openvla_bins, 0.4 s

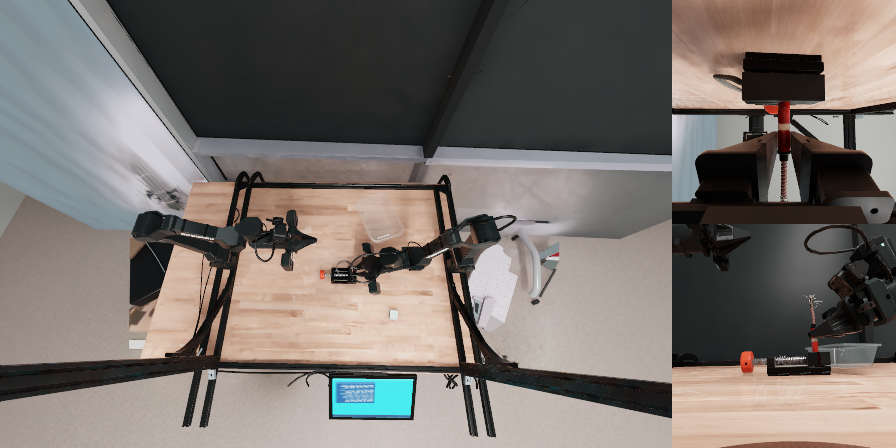R 64 182 1007, -90 27 36, 10 90 -43, 10. Camera 1058, -1 -42 -91

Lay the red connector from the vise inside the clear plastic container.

128 123 117 128 128 128 0
